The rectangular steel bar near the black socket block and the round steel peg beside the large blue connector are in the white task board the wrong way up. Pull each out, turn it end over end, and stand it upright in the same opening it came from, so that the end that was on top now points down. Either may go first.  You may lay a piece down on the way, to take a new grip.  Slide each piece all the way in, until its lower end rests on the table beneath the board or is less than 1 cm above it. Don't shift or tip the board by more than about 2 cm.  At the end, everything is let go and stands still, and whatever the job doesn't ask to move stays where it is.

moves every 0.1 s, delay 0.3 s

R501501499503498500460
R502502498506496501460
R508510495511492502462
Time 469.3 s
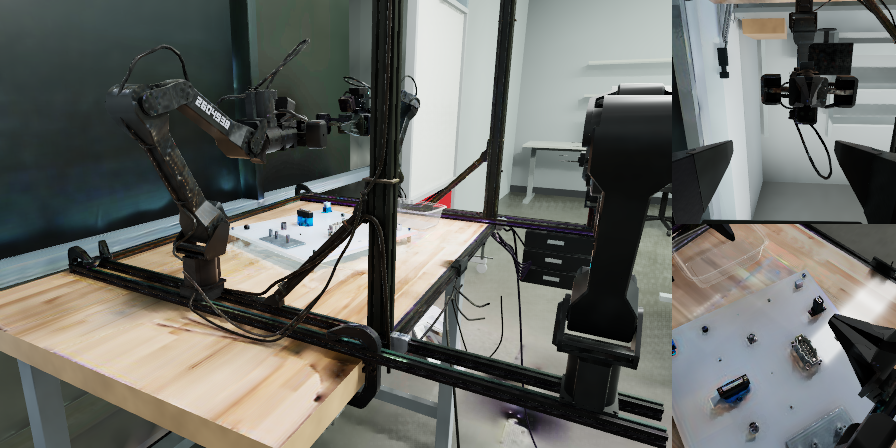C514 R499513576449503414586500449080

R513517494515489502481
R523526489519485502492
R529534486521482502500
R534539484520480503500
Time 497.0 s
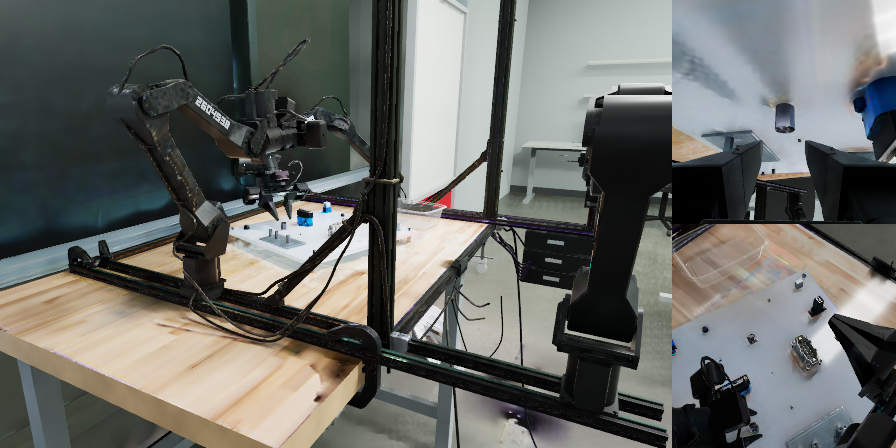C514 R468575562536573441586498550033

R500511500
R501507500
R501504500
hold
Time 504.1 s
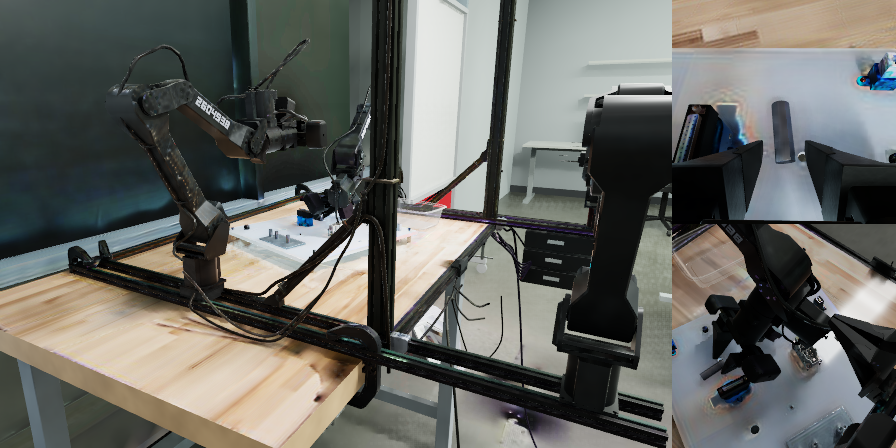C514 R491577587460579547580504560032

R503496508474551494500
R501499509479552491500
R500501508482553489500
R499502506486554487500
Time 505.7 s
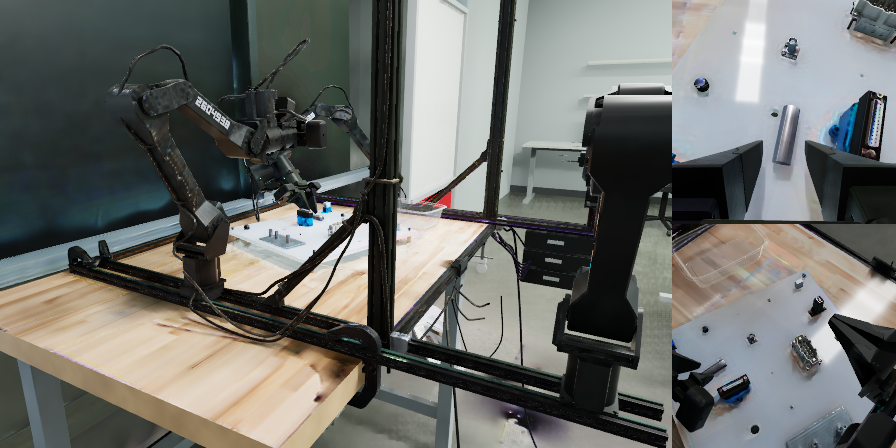C514 R484576587552572454442491419032

hold
hold
hold
hold
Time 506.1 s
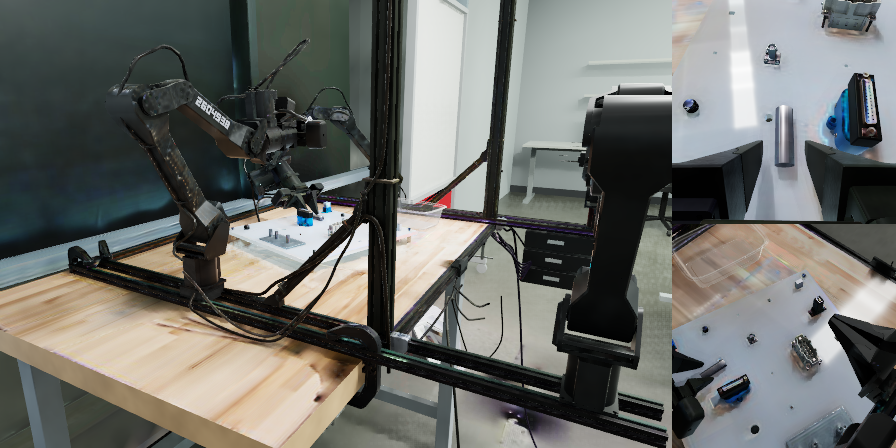C514 R483577586552569449432497427032

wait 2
R501502500
R501504500
R500505500
R500505500
R499505500
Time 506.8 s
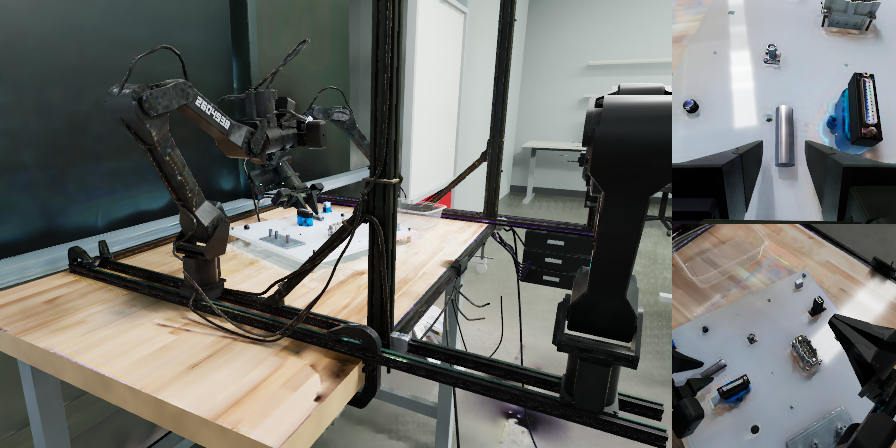C514 R484577586552569449432496426032

R500505500
R501505500
R500500500
R500500500
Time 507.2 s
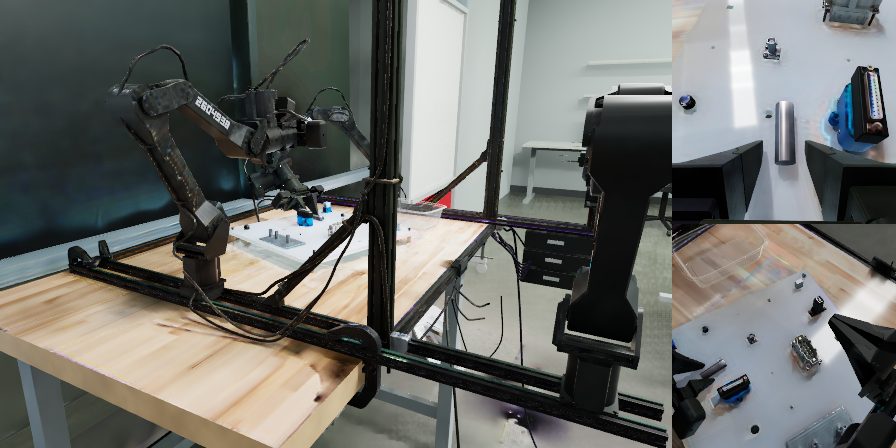C514 R484579586552569449432496427032

hold
R500500500
hold
R499500500500500500467
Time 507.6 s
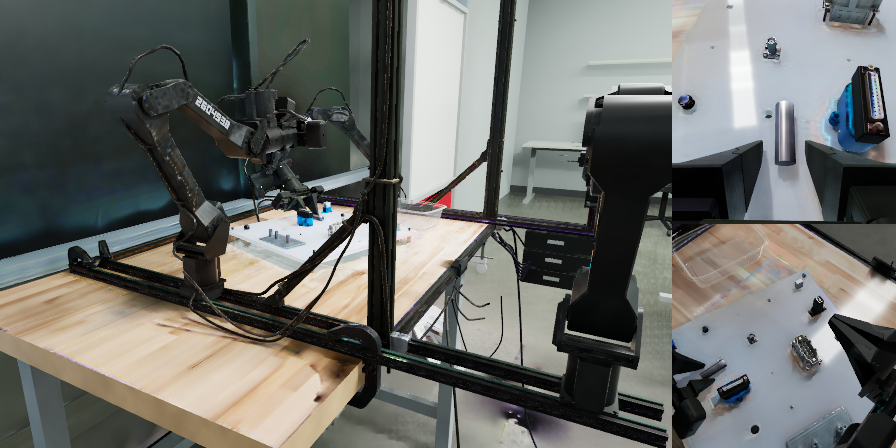C514 R484579586552569449432496426033

R500500500500500500467
R499500500500500501479
R500500500500500500484
R500500500500500500484
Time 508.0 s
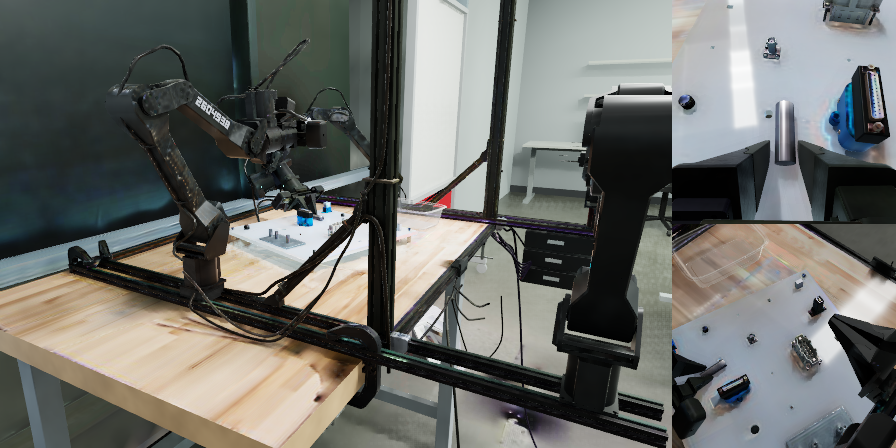C514 R484579586552569449432496426016

R500501500500500500484
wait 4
R499496501499500501490
R500490501499500502490
R501487497496495513490
R502485493493489522490
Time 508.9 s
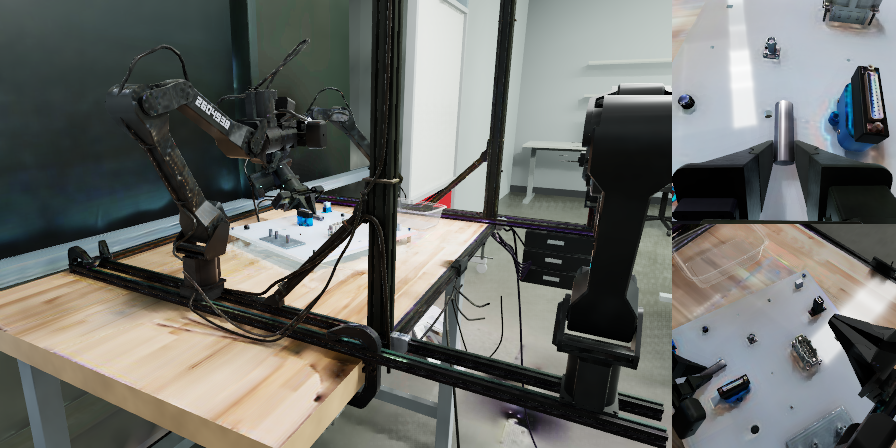C514 R484579586551569449432496426016

R504481480491482531490
R507478471491478536490
R507477463493475537490
R501478460495474537490
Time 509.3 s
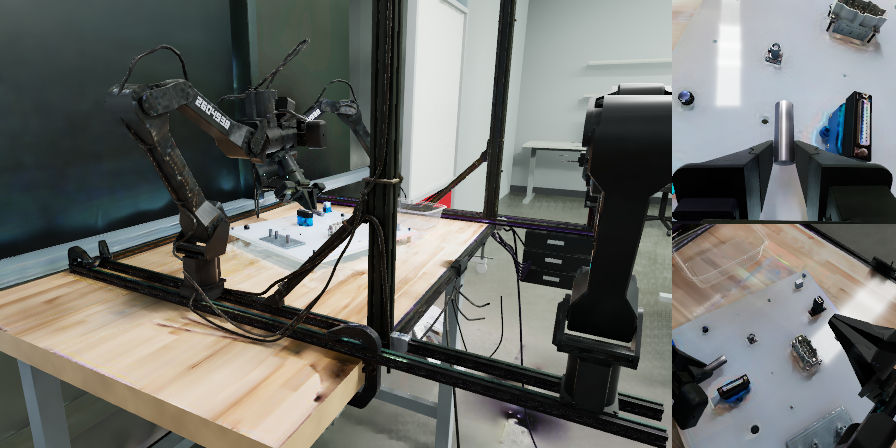C514 R485572584539577449447474419016

R492480462497474538490
R485481464498474539490
R471485472499475540490
R465488477500476540490
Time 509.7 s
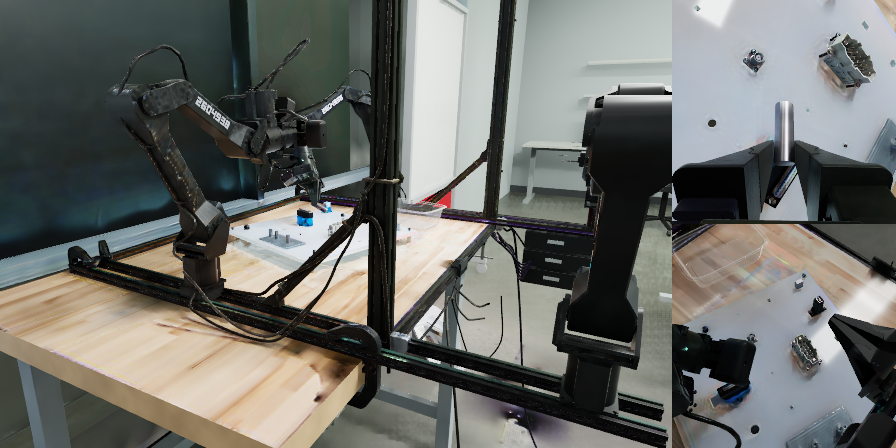C514 R487563567511588453507452412016

R459496486504477538490
R457501490508478536490
R469511495510480529490
R481517498511483523490
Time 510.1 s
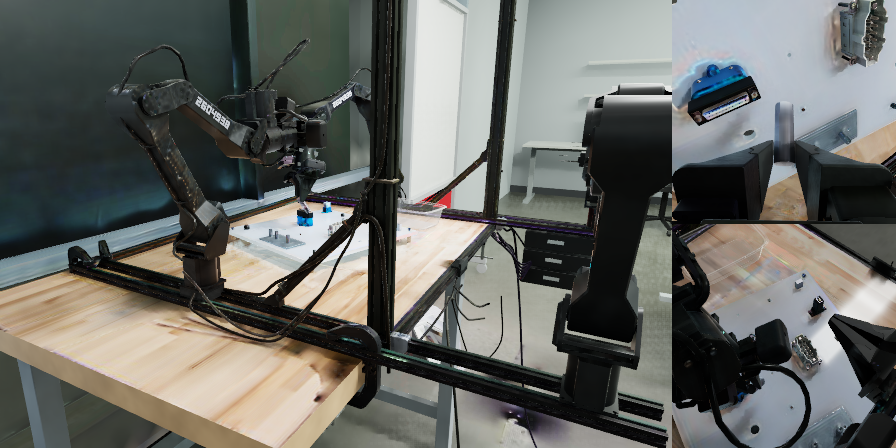C514 R476561560483587453553467421016

R493518500507491512490
R499515499503497504490
R499507499
R500502499
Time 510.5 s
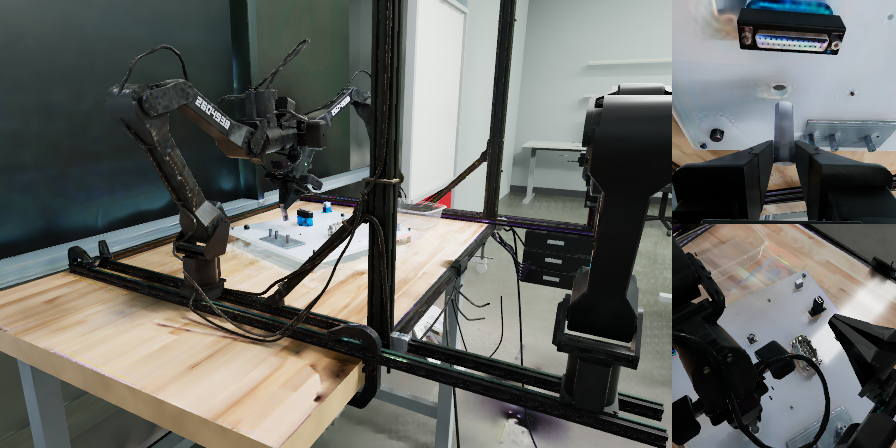C514 R467569559467585458576498436016

hold
hold
R500498499
hold
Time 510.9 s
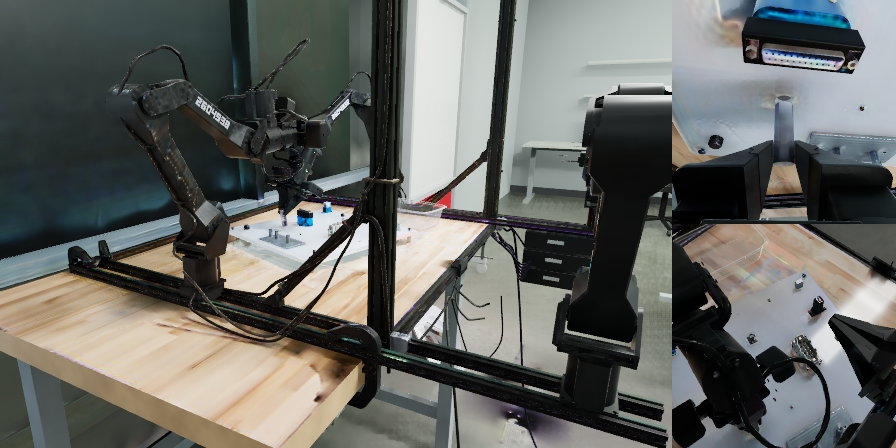C514 R467570559467585459576498435016

R500503500
R500508500
R501510500
R501511500
R500508499
R500507499
R499506500
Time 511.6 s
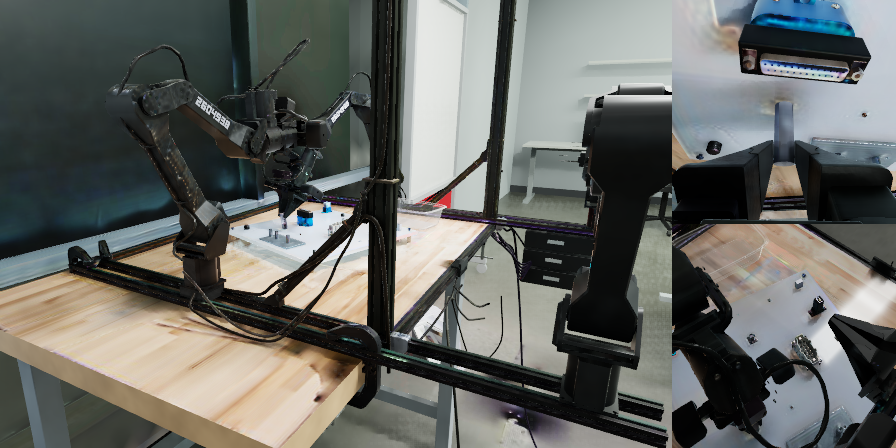C514 R467573559466584458576498435016

R500508500
R500507499
R500505498
R500505499
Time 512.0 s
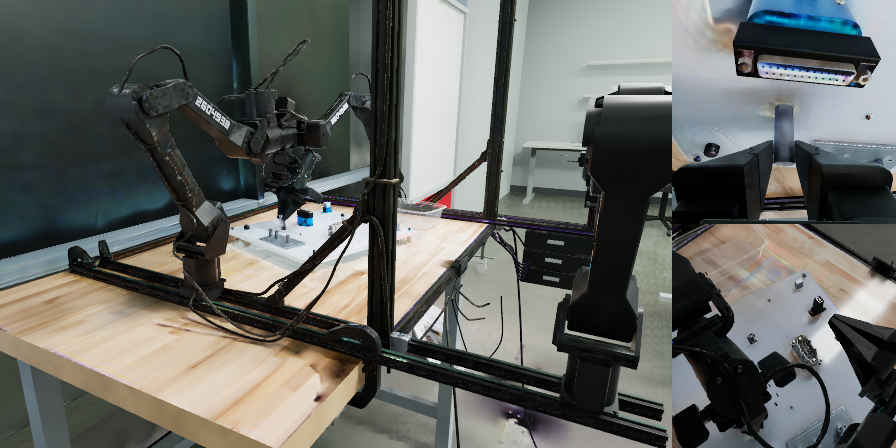C514 R467574559466584458576498435016

R500504500
R500503499
R499502499
R501503500499499502490
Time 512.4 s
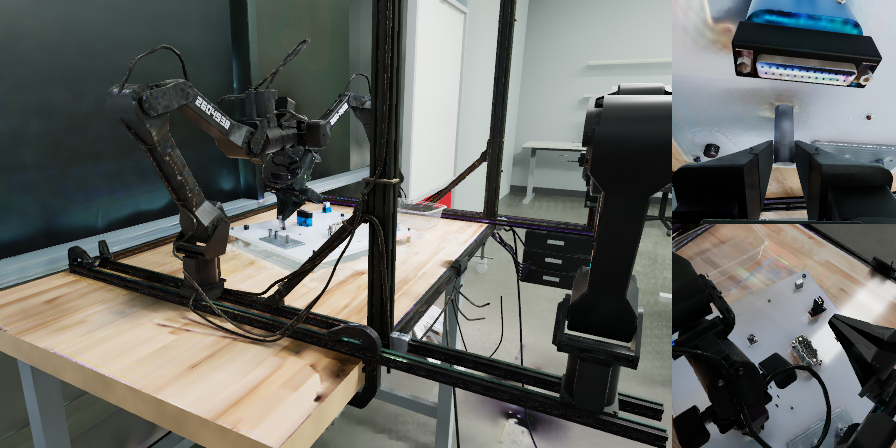C514 R466574558466584458576498435016

R502502501496499504490
R503503502495500505490
R503503502495500504490
R503505503495500504490
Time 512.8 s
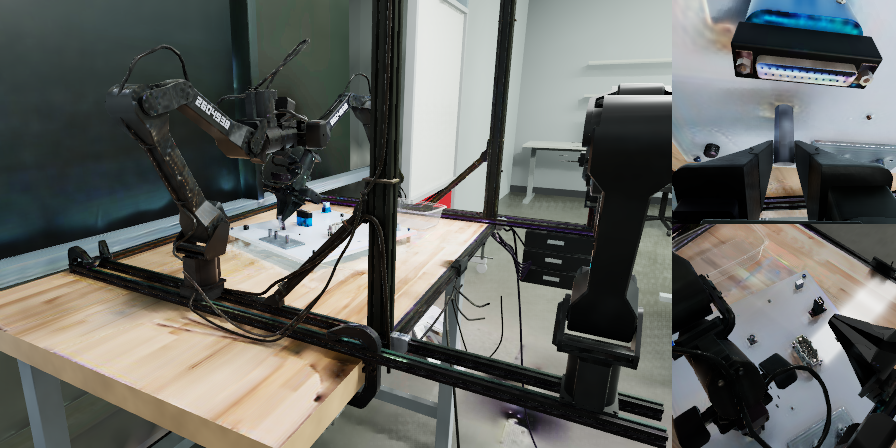C514 R466574558464582456576498435016

R503505503495500504490
R503505503495500505490
R503507503495500505490
R502506503498500503490
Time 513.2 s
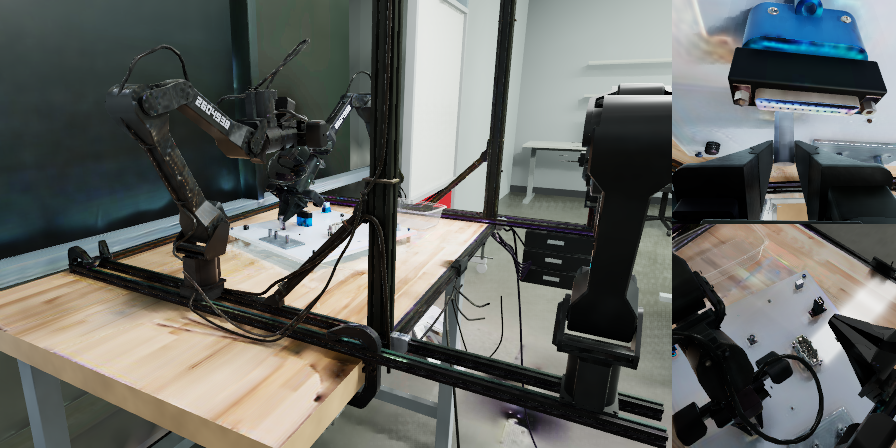C514 R467576559459576450576498435016

R502505501
R500504500
R501506501
R500500500
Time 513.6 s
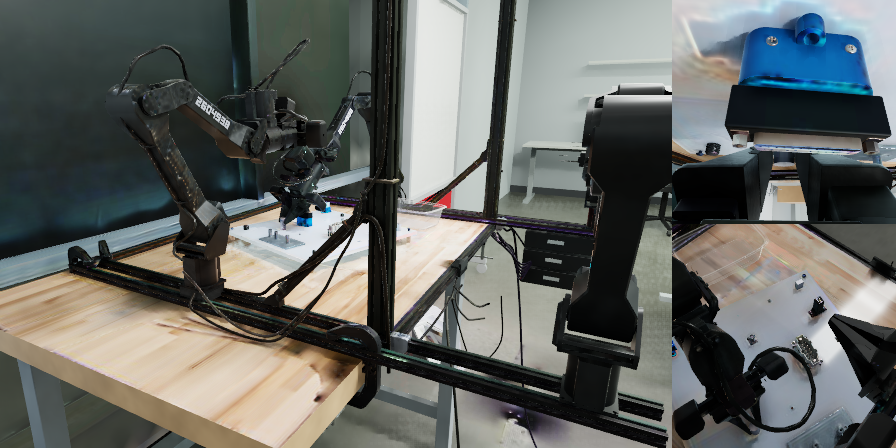C514 R467577559455572446576499435016

R500500500
hold
hold
hold
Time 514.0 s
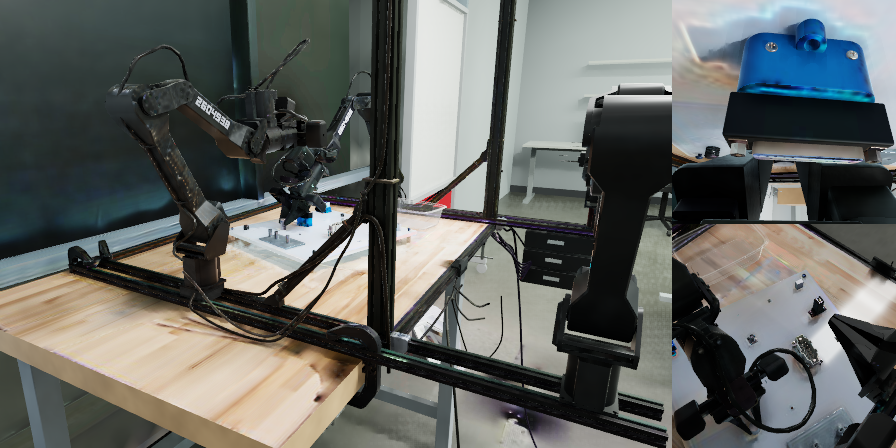C514 R467578559456572447576499435016

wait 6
R500500500499500500514
R500500500499500500512
R500500500500500500511
hold
hold
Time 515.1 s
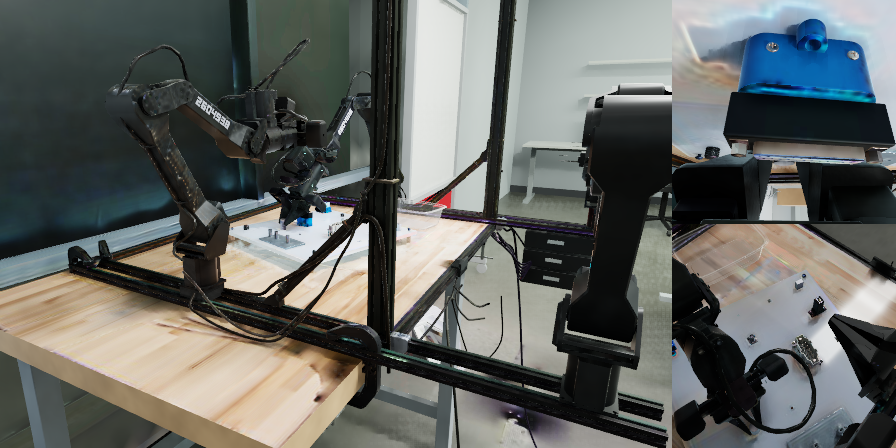C514 R467578560456572446576499435026

hold
hold
hold
R500496499
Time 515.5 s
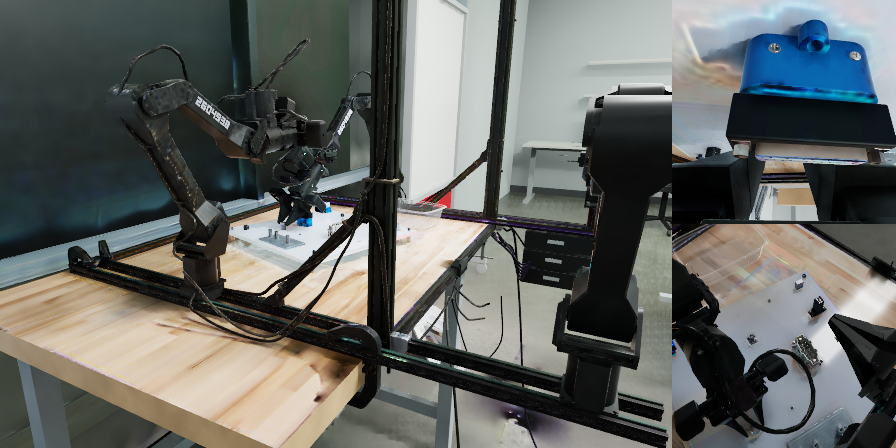C514 R467578559456572446576499435027

R500492500499500501500
R501483501496500504500
R502476502492500507500
R512473513492500507500
R520471524493500506500
R528474532497500502500
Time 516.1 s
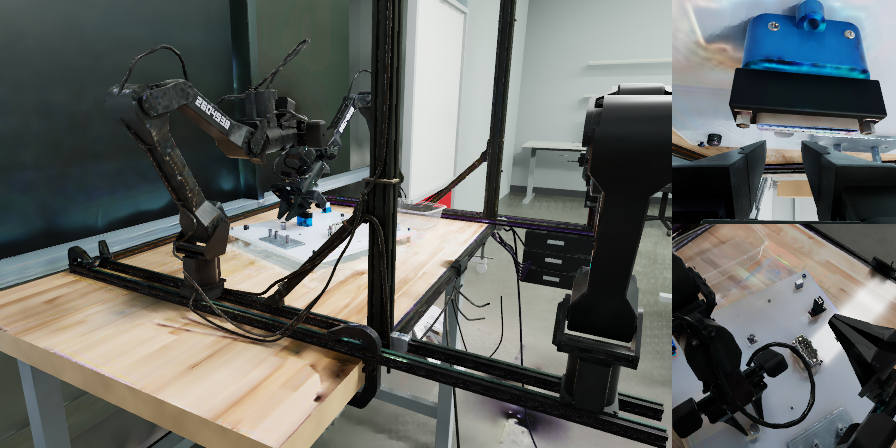C514 R467572559452567443576499436027

R530476534500500500500
R524483528506501495500
R518489520509501492500
R510493512508500493500
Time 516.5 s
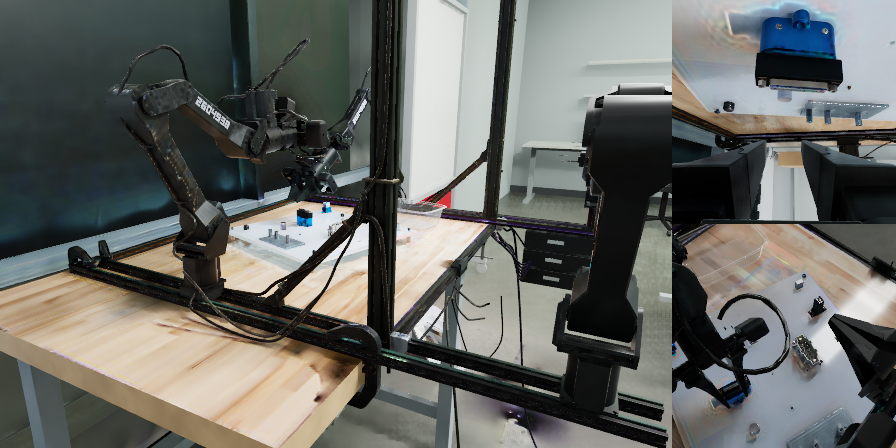C514 R477560570449561439576499436027

R505496506505500495500
R502498502503500498500
hold
hold
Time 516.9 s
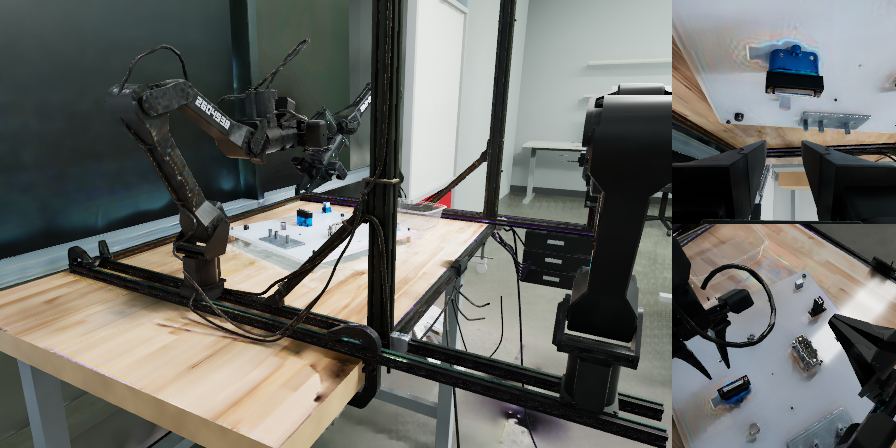C514 R482557576455571446576499435027

hold
hold
hold
hold
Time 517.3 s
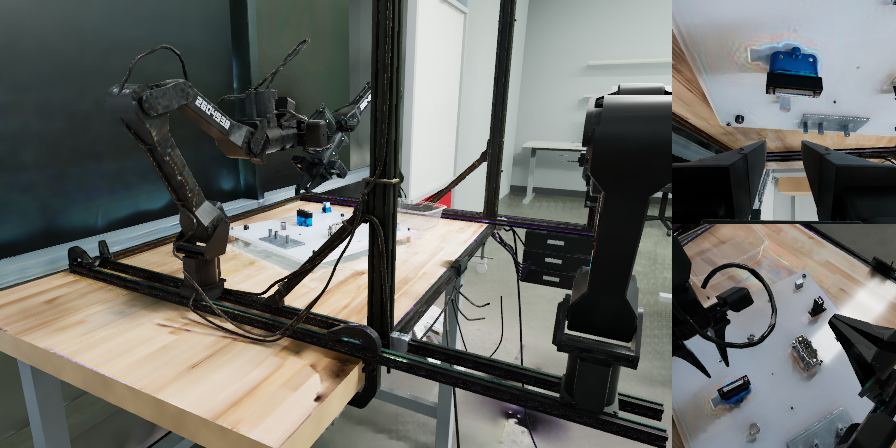C514 R482557576455572447576499435027

hold
hold
hold
hold
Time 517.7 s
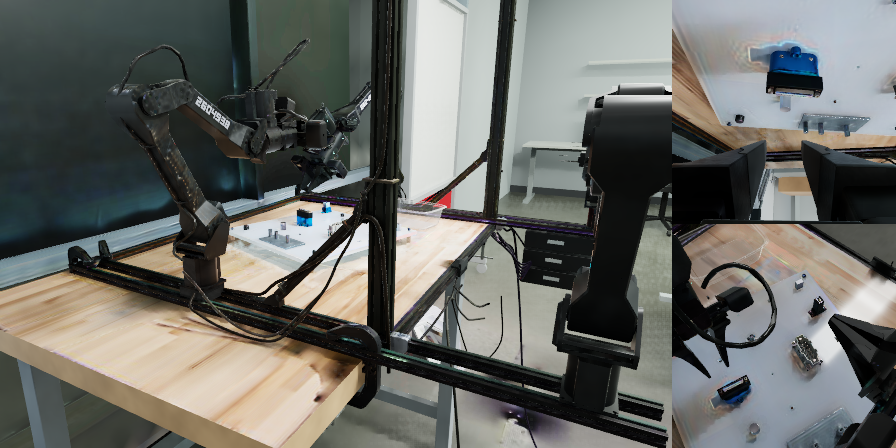C514 R482557576455572447576499435027

hold
hold
hold
hold
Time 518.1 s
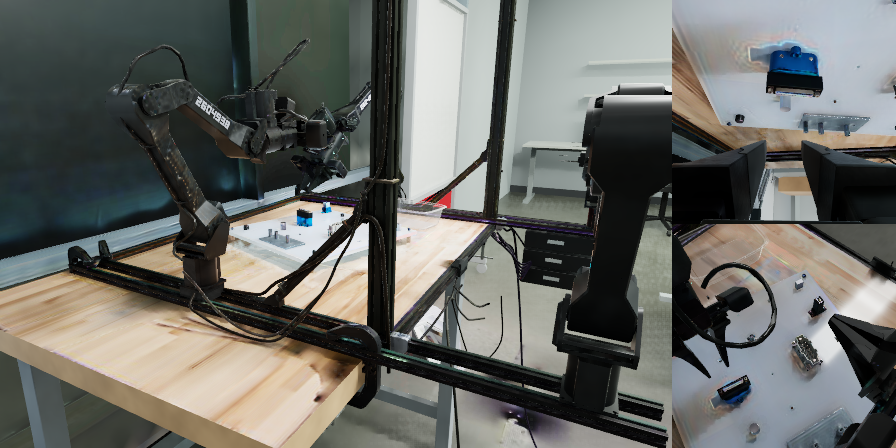C514 R482557576455572447576499435027

hold
